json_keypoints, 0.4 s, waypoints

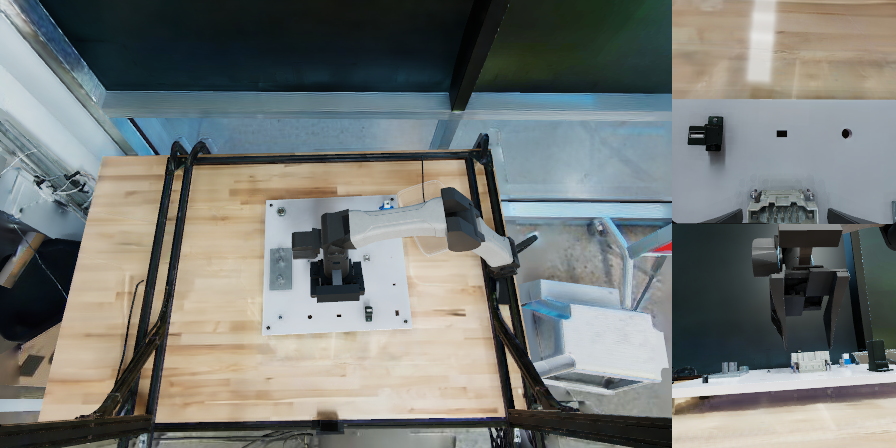R 438 50 79, 0 46 -89, 100 3 1, 73. Camera 432 317 1076, 0 -40 -92, -100 2 -1
{"arm": {"points": [438.1, -5.1, 185.2, 391.3, 48.5, 78.1, 483.9, 51.4, 79.1]}}

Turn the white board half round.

{"arm": {"points": [434.4, -5.4, 158.2, 386.8, 47.8, 51.2, 479.3, 50.4, 51.4]}}
